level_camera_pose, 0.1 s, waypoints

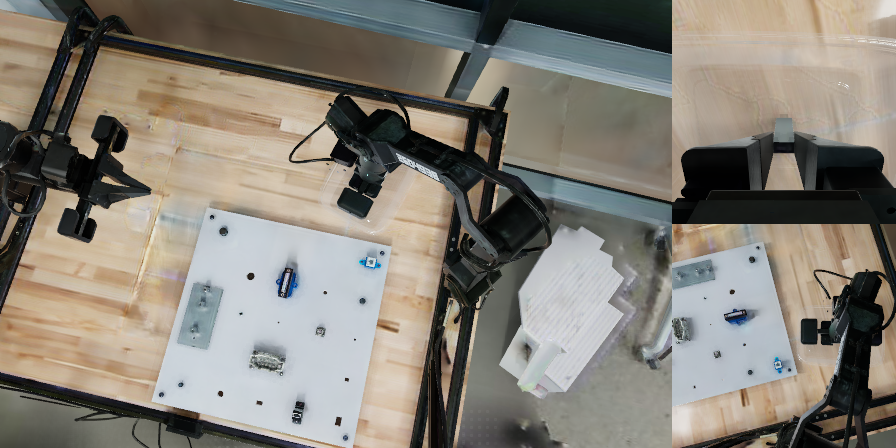R 65 944 300, -2 100 1, -47 0 -89, 16. Camera 991, 0 98 22, 100 0 0
R516736325498600501453500411016

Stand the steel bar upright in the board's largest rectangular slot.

R516728325499600502453501412000
